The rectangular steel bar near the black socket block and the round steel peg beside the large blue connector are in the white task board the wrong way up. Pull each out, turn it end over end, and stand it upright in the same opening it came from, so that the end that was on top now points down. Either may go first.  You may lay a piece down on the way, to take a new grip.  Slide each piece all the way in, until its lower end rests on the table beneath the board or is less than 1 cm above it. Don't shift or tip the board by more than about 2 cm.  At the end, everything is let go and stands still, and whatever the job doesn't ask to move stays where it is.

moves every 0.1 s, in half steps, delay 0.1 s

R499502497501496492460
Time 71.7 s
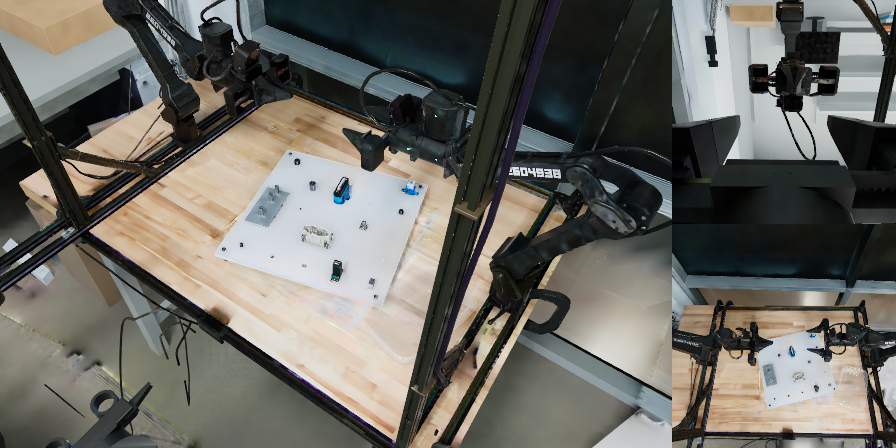C548 R508651456419507559441500419080

R499504497504494486460
R500516485511486474463
R500528474517478464482
R502546453522468453493
R505558441524462447500
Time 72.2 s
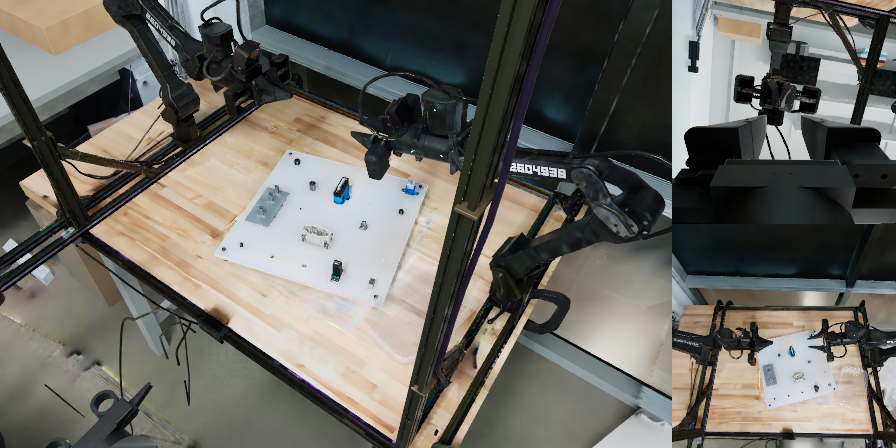C548 R509656451415522548456522413030

R506568433523456447500
R505568431520454448500
R506574429514450452500
R508570430509450454500
R508572430505448458500
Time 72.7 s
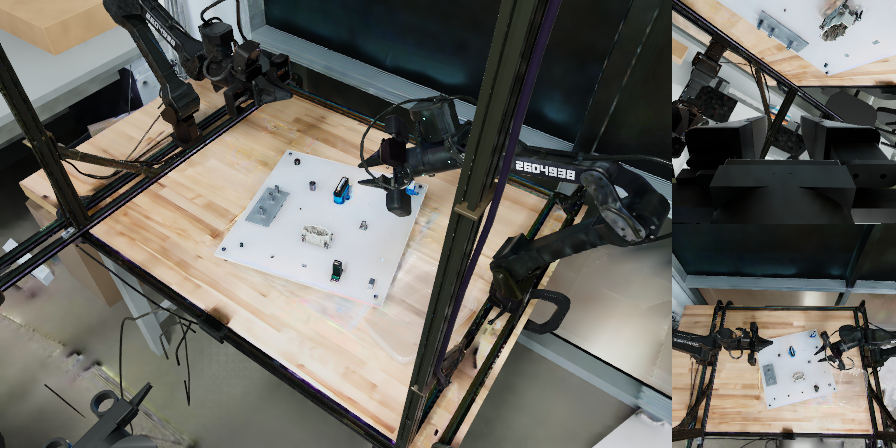C548 R510673433418554518510544411030

R509572428504444460500
R507570427499442467500
R509570428497440471500
R510570426493438475500
R511568429488438477500
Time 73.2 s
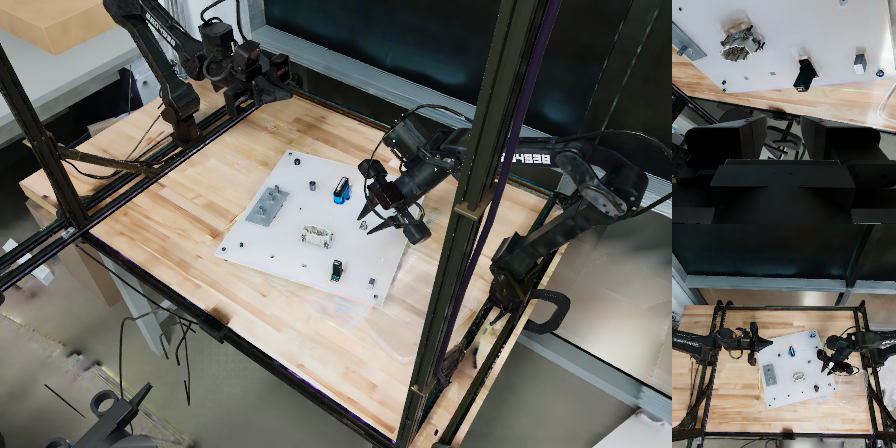C548 R513692415438575479563533430030

R511564433481440479500
R510560441476444479500
R506544459473452482500
R505530474472462484500
R503518488479480487500
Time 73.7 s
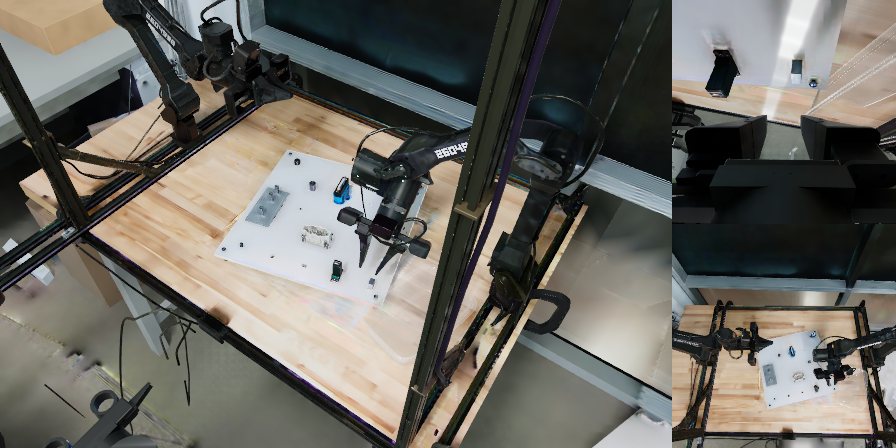C548 R515704402468575441592509462030

R502516496488492488500
R500510500496498494500
hold
hold
hold
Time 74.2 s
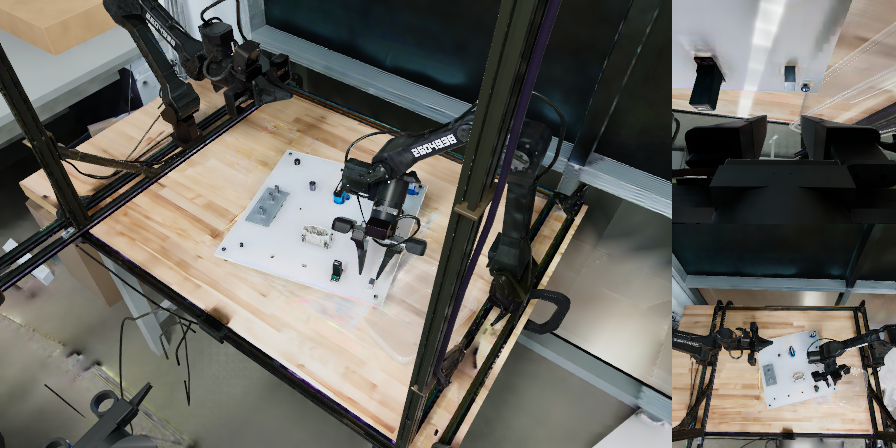C548 R515707402474573437593503465030

hold
R500506500
R502510501
R502510501
R502510501
R502512501
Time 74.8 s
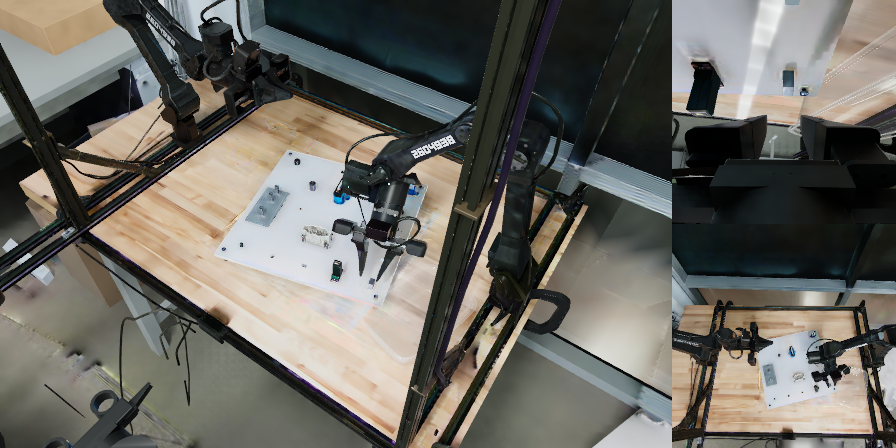C548 R515708402474573437594503465030

R504512502
R504512502
R504512502
R502512501
R501512503
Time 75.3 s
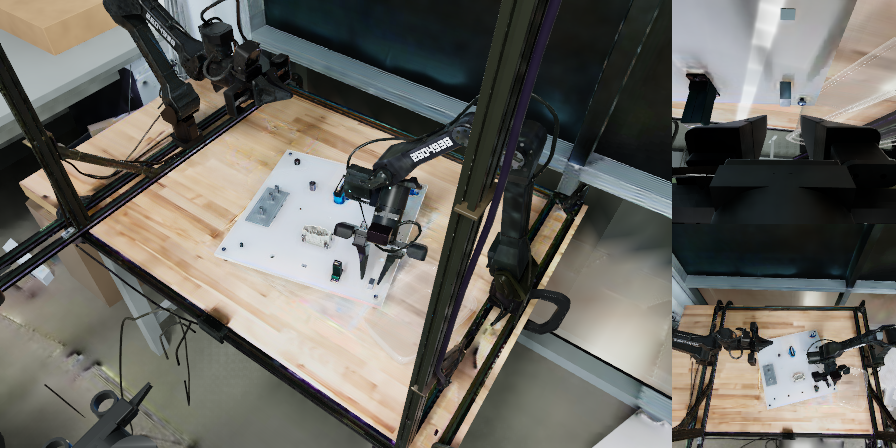C548 R516711402474573437594503465030

R502512501
R502512501
R500512500
R500512500
R500510500
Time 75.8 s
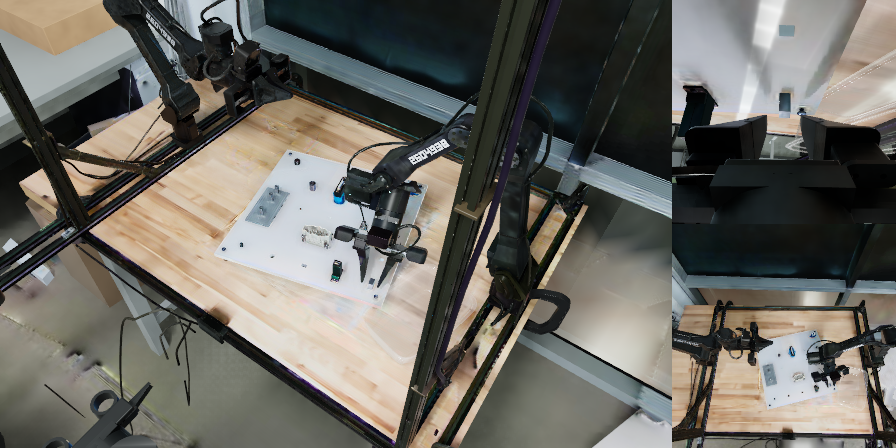C548 R516714402474573437594503465030

R502512501
R500514500
R500512500
R500512500
R500512500
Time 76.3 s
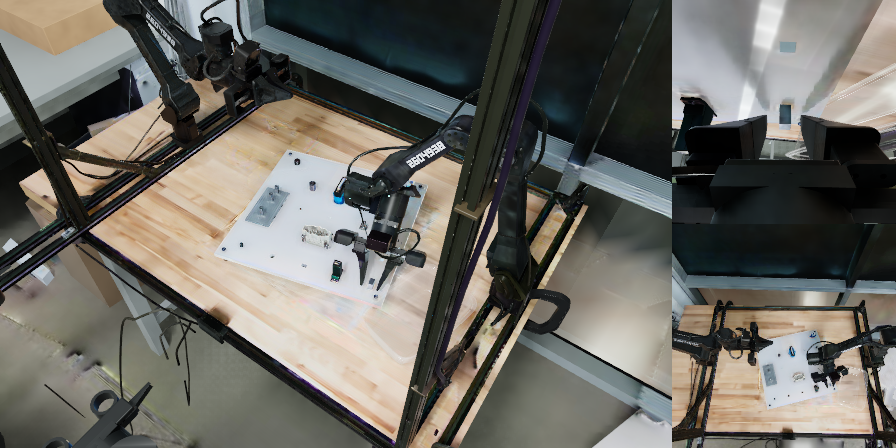C548 R516717402474573437594503465030

R500512500
R500500500
R500500500500500500500
hold
hold
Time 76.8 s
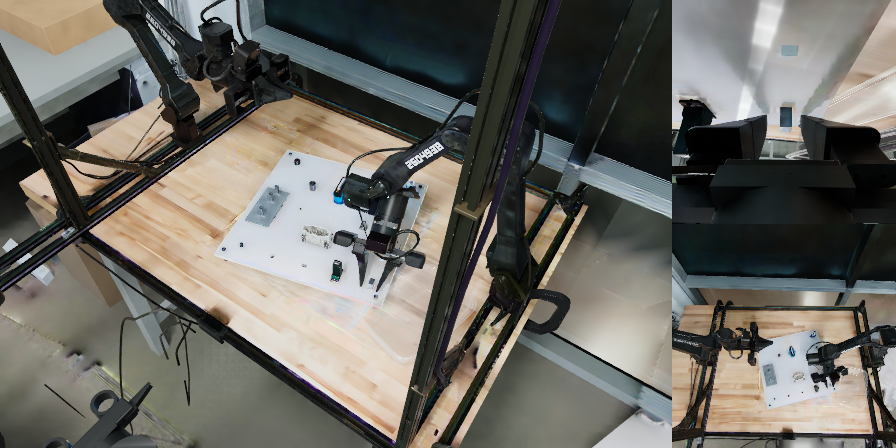C548 R516717402474572436594503465030

hold
R503498503500500500470
R506496507500500500470
R503496508500500500483
R500498504500500500491
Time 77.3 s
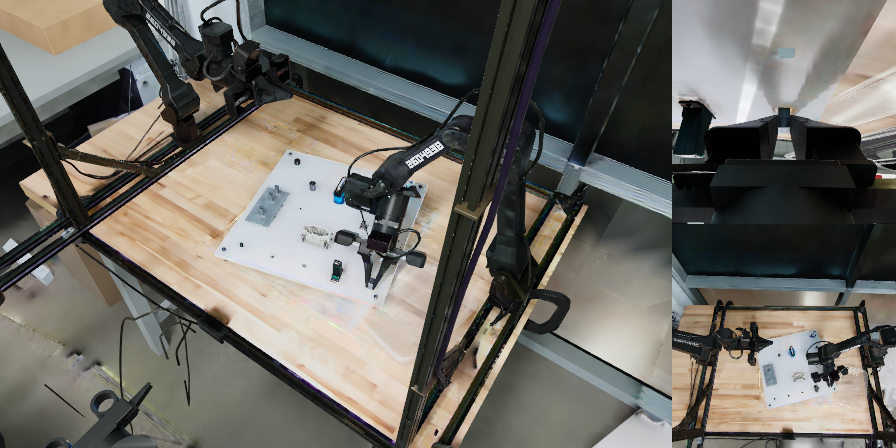C548 R516717402474572436594503465010

R497500503502500501491
R497500501502500501491
R499494502
R500488500
R499472502
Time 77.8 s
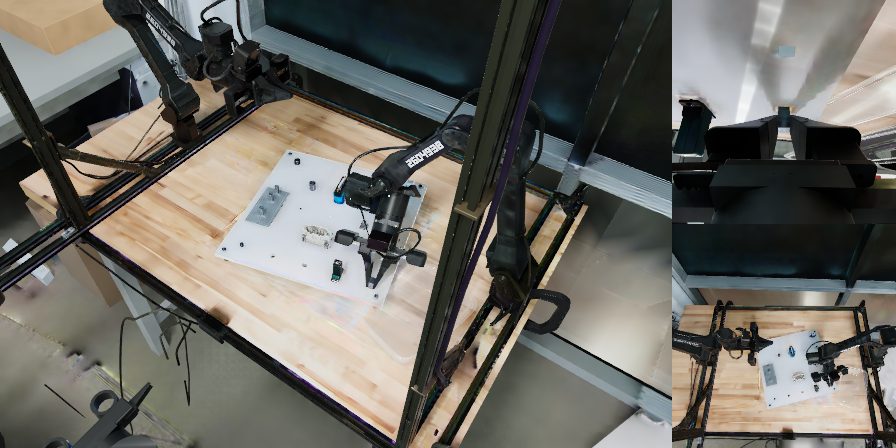C548 R517716402474572436594503466010

R499460502
R499454502509500495491
R500456500515500489491
R503470512536500482491
R507486525552502479491
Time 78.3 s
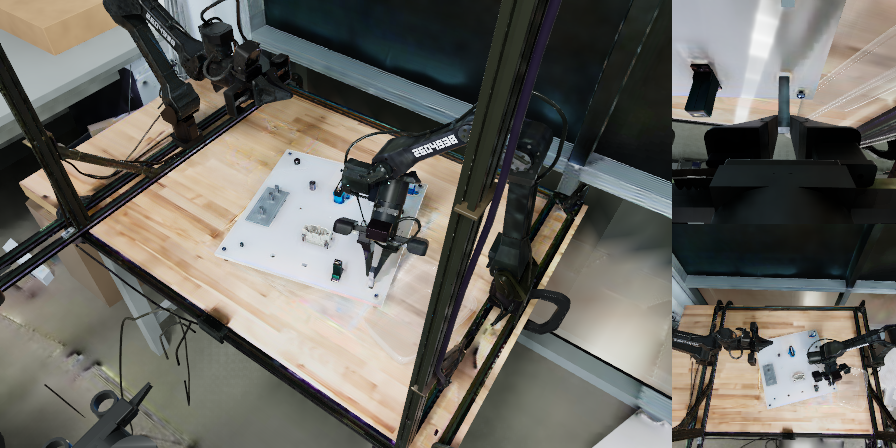C548 R517706403479581444594501466010

R516502550564506473491
R522508570566508467491
R527512585567510465491
R530514589564512466491
R529514590564512473491
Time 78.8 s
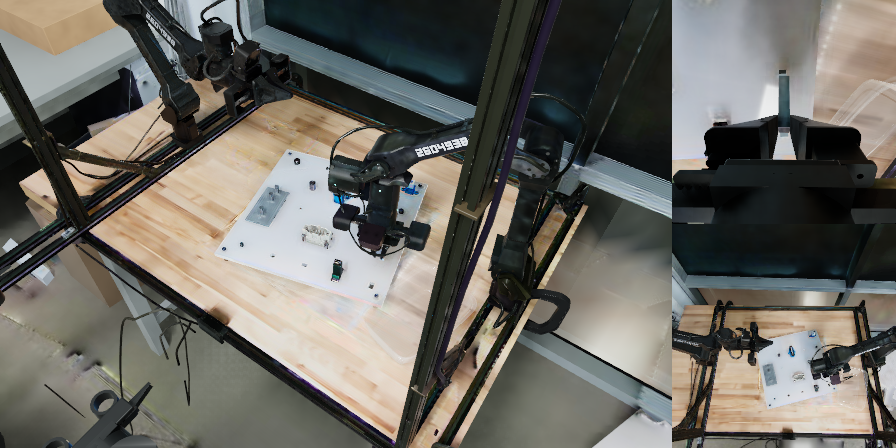C548 R522709420504600498591495460010

R530512593567512476491
R528512583568510477491
R527512579568508477491
R518512555558504477491
R511510535550500475491
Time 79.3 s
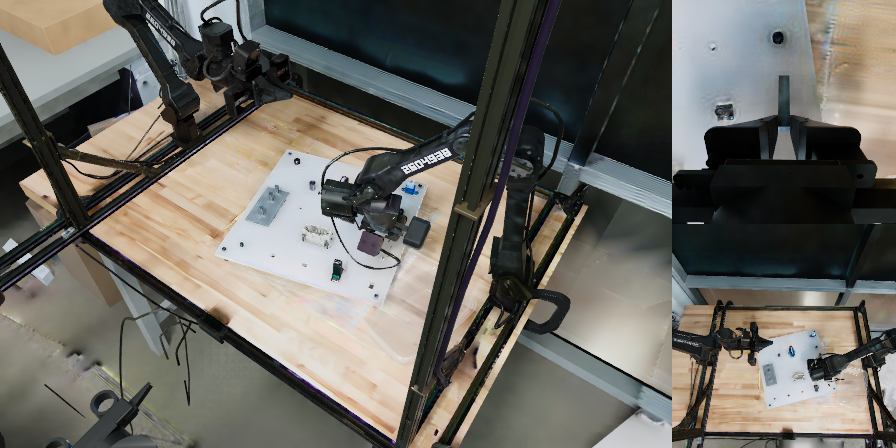C548 R529712440525583551588503453010

R505510515532498481491
R500510506518498488491
R499506502507500494491
hold
hold
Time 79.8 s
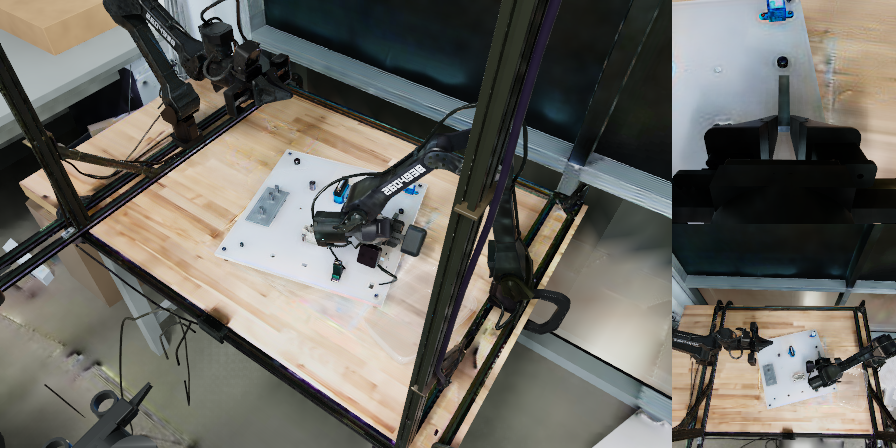C548 R529715441532571563589501454010

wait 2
R500502500
R500508500
R500512500
R500512500
R502510501
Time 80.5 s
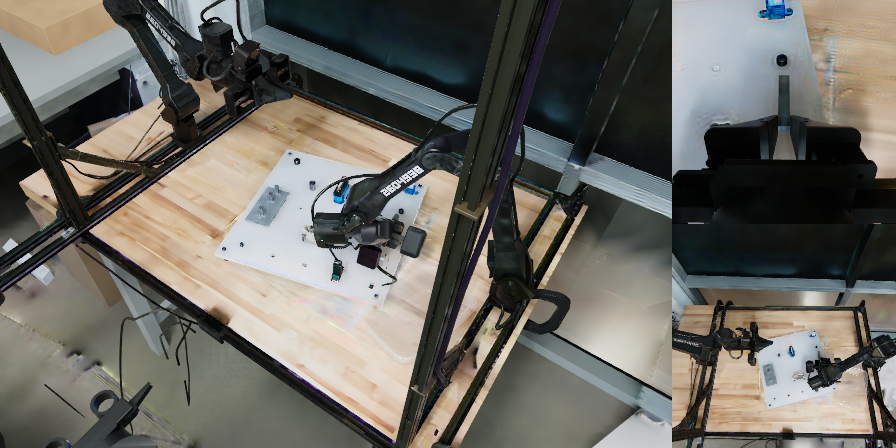C548 R529716441532571563589501454010

R500510500
R500512500
R500500500
R500500500
R498500499
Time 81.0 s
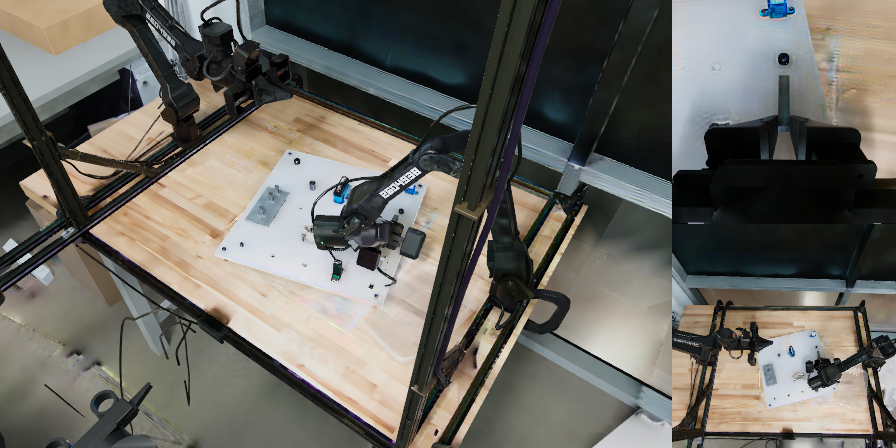C548 R529717442532570563589501454010

hold
hold
hold
R498500499502500501521
R500500500502500501521
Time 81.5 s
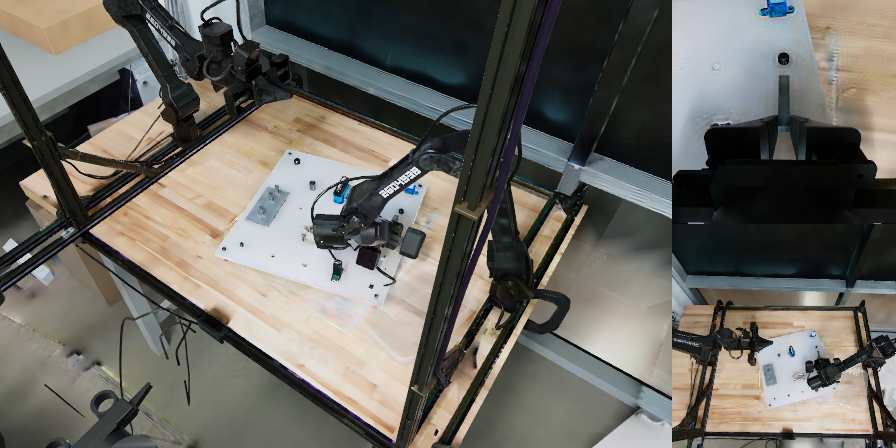C548 R529717442532571563589501454012

R500502500500500500517
R503504499
hold
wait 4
R501500498494500500500
R503496499487502501500
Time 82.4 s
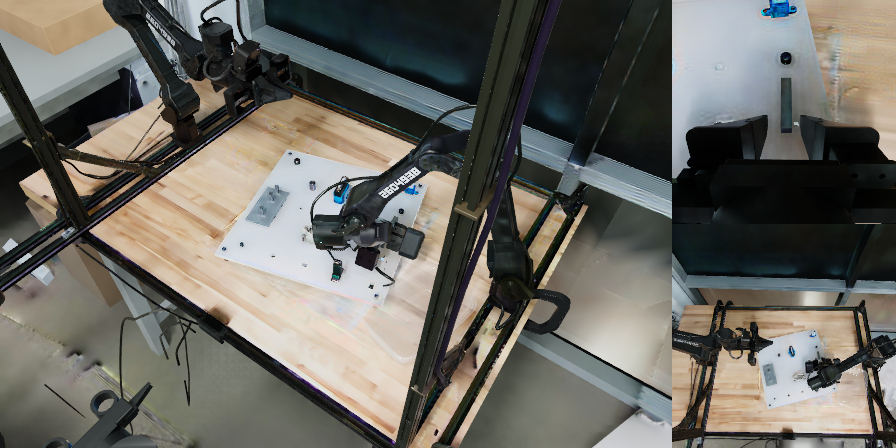C548 R529717442532571563589502454029

R500494500475504513500
R498494499465506526500
R501496503447500532500
R502496505436494534500
R504498510426488532500
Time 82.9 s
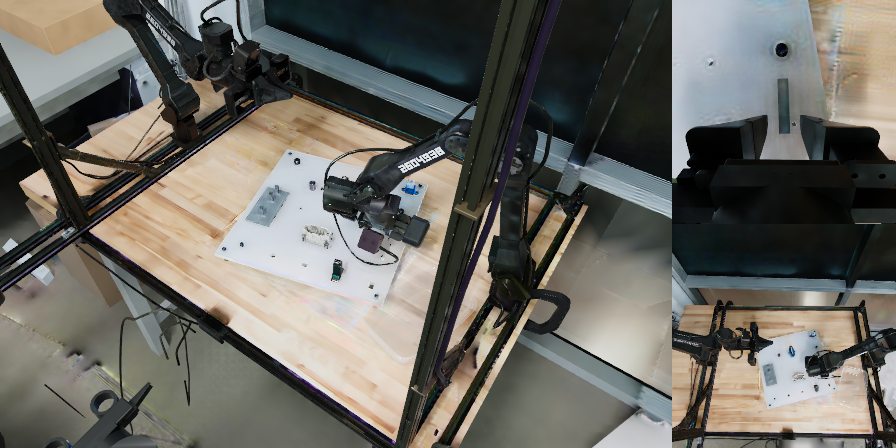C548 R529716442517594531588500452029

R507498514421486527500
R509498515424486535500
R507498514430488547500
R504498510429498544500
R504494510427504534500
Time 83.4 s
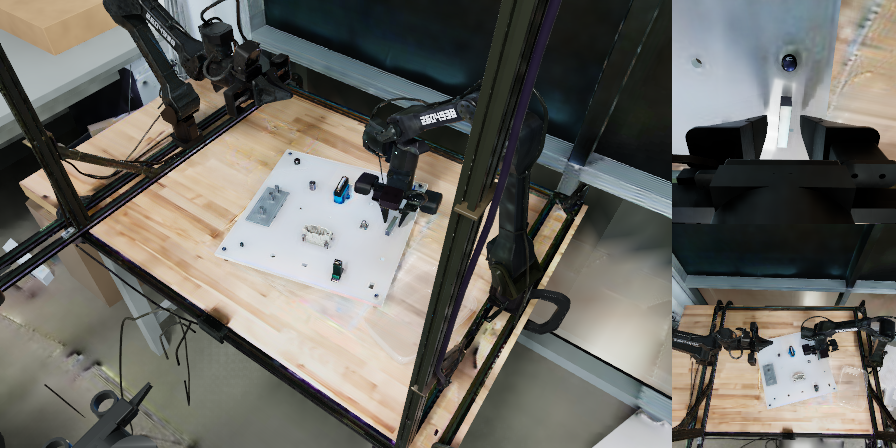C548 R532716446484593468592502461029

R502494505437508526500
R500496504449512522500
R500498500471508518500
R499496502485508515500
R500498500495504507500
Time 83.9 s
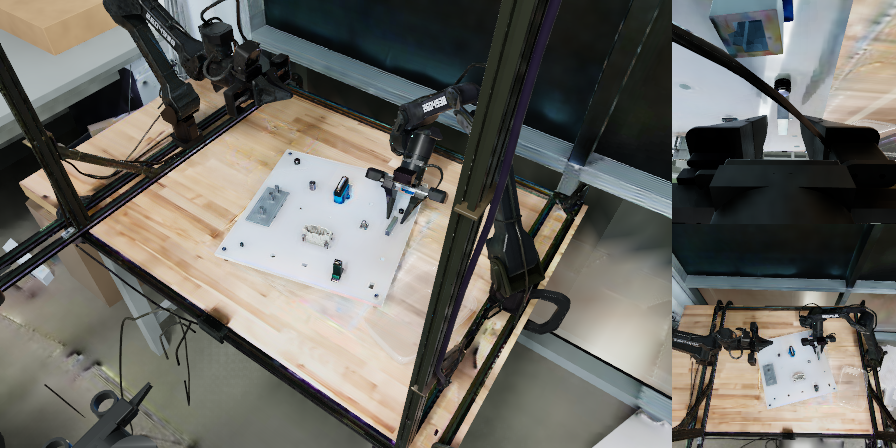C548 R532715447466571438588502453029

hold
hold
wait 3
R498504499
R499510497
R497510497
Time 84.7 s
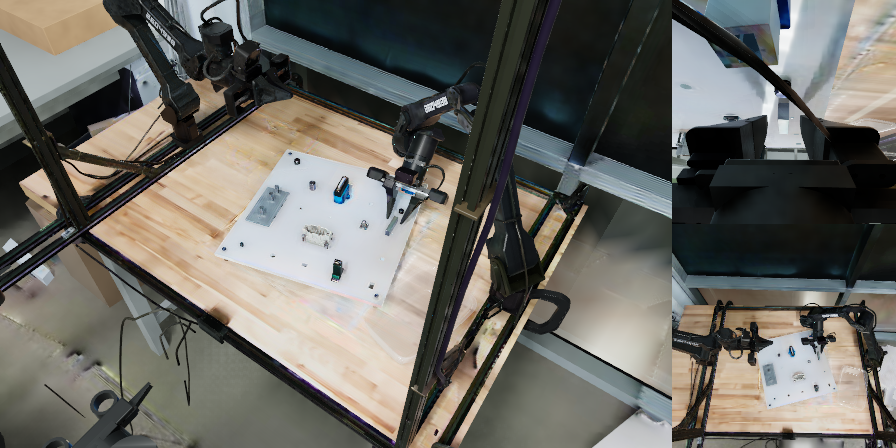C548 R532716447465570438588502453029

R496510494
R497510497
R498510499
R500508500
R500500500
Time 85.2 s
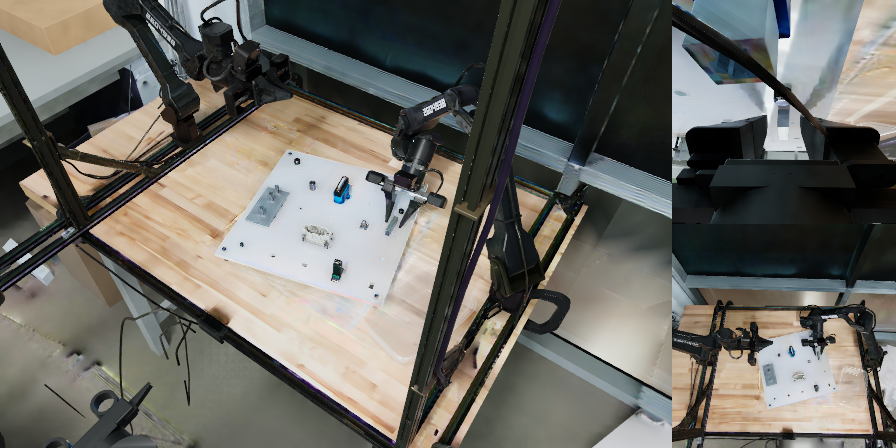C548 R531717446464570438588502452030

R500500500
R500500500
R499498502
R500498500
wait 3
R501500503500500500470
R500498500502500501470
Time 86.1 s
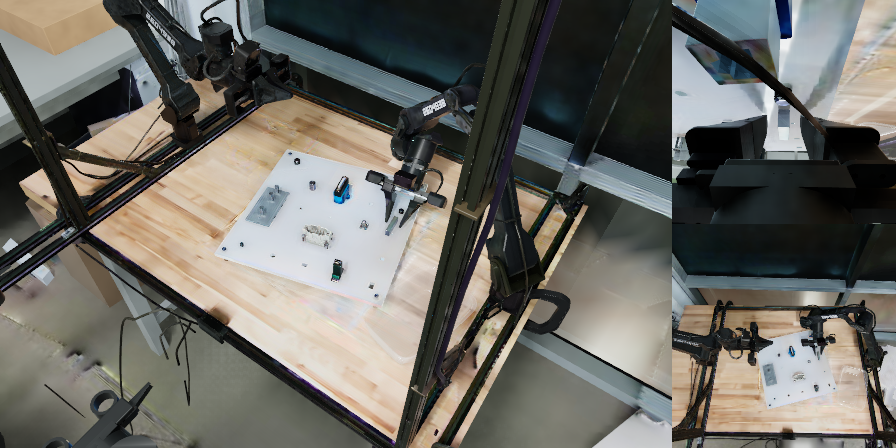C548 R531717446465570438588502452018

R500500500500500500483
R500502500500500500491
R500500500500500500491
R501498498500500500491
hold
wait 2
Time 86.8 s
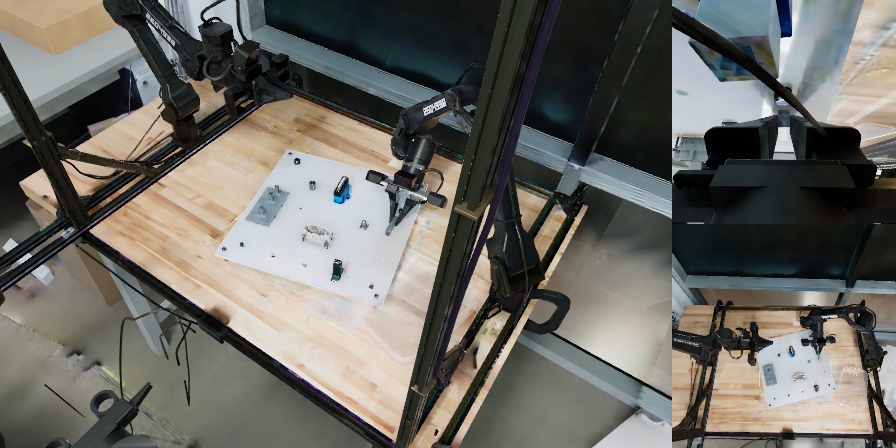C548 R532717446465570438588502453010

hold
R499488502
R500478500
R499472493488522477491
R495476485477542456491
R486478466469562435491
R482480449467572423491
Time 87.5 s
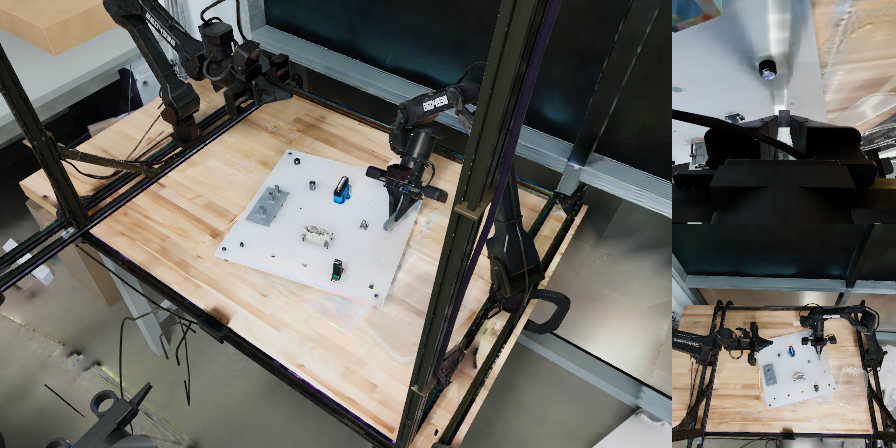C548 R530711443468572438571475434010

R477484436467580419491
R476490429470582418491
R474492428471582420491
R474490428473582421491
R475488426473582419491
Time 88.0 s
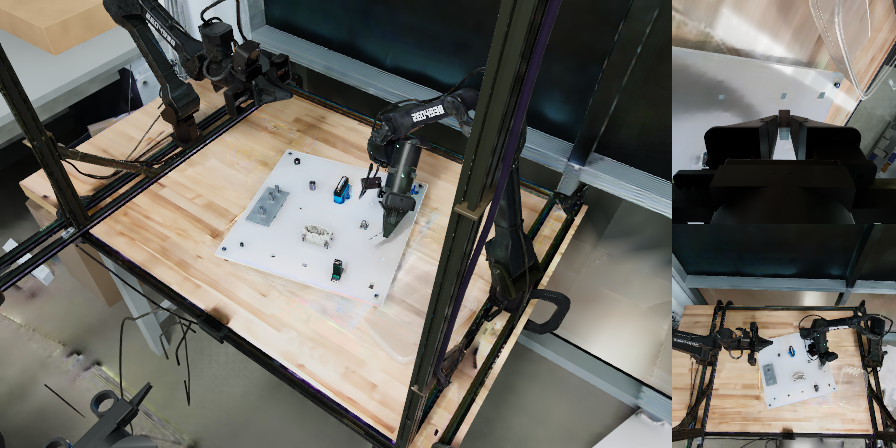C548 R524708426477575438481435427010

R475488426475582420491
R476490429480586420491
R477490432480588420491
R478494439480590418491
R479496446482590419491
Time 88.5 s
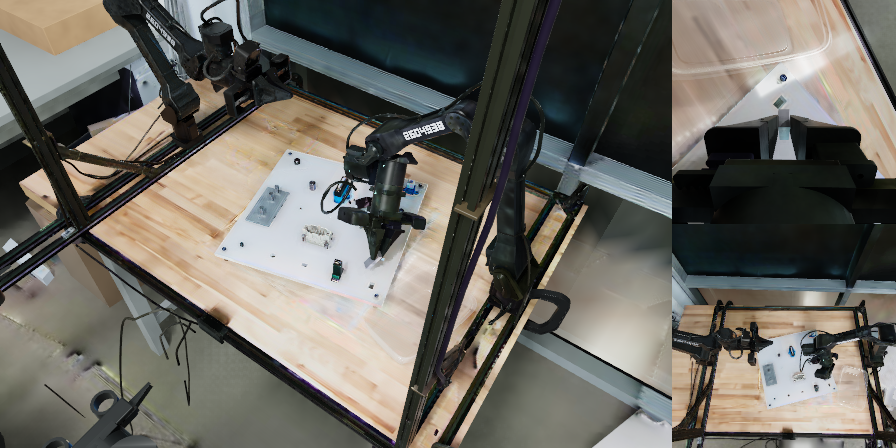C548 R518706409486577438406470484010

R487500464486580429491
R495504481489568439491
R498508495494542463491
R501510498497526477491
R500508500499510491491
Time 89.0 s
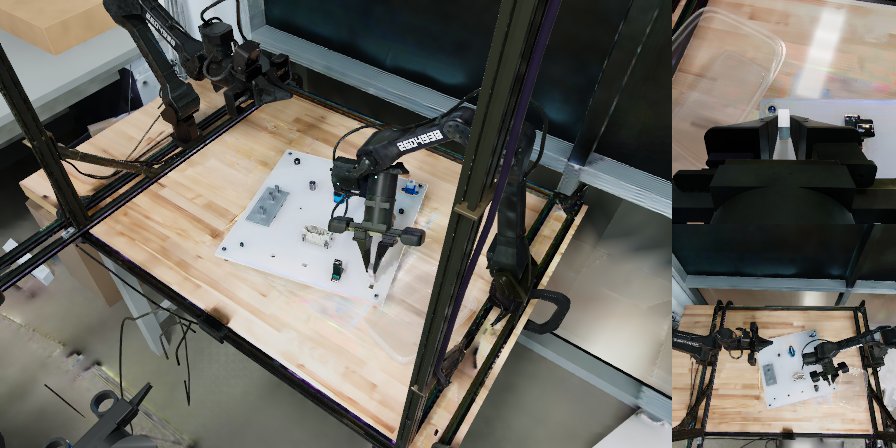C548 R516706404490578439406514532010

R501504498
R500502500
hold
hold
hold
